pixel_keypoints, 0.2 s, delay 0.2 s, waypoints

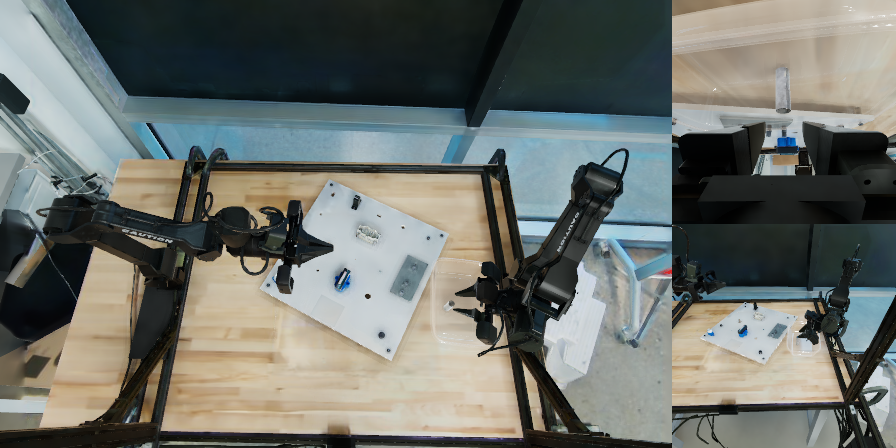R 304 194 956, -73 13 67, -25 86 -44, 36. Camera 1023, 0 -43 -90

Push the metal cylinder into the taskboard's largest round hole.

R667619515
